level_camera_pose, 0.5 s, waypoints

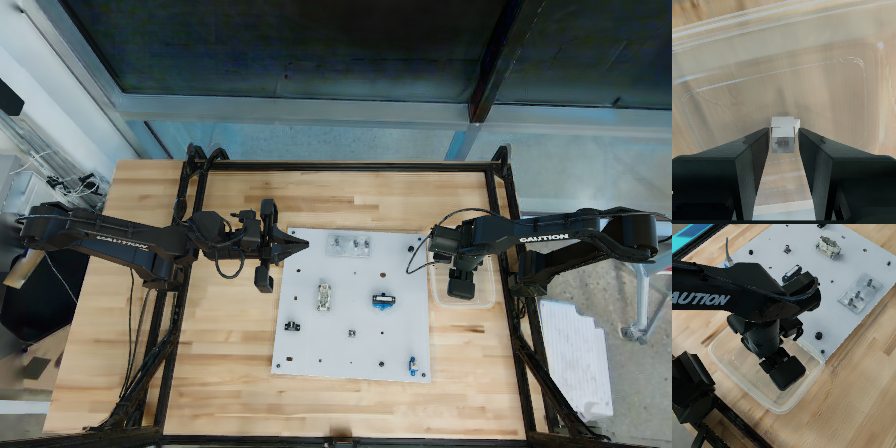R 314 1017 321, 1 100 -1, -22 -1 -97, 23. Camera 1047, -1 91 41, 100 1 0
R578754330501600499478499403023

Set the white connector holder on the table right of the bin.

R578748330500600500479500402000
